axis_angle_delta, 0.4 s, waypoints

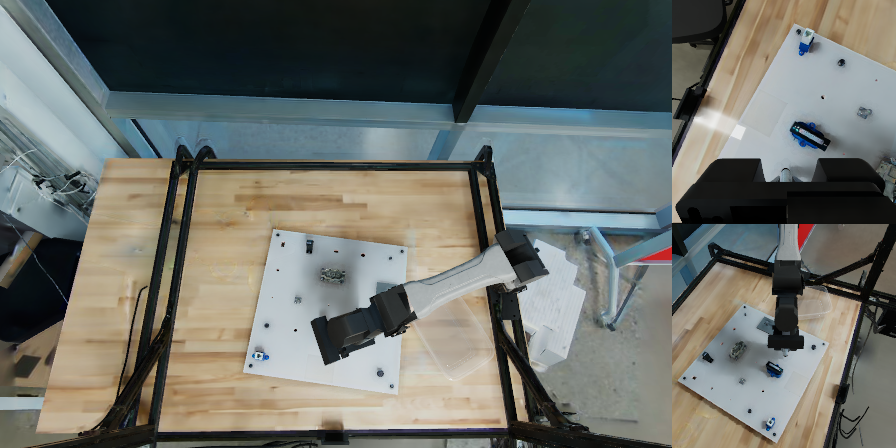R 418 150 93, 42 14 -90, 34 -94 0, 13. Camera 482 261 1052, -3 -39 -92, -100 1 3

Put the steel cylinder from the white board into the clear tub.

position: -0.7 -0.3 2.7; rotation: 0.26 -0.97 0.02 0.8; gripper: 0.0
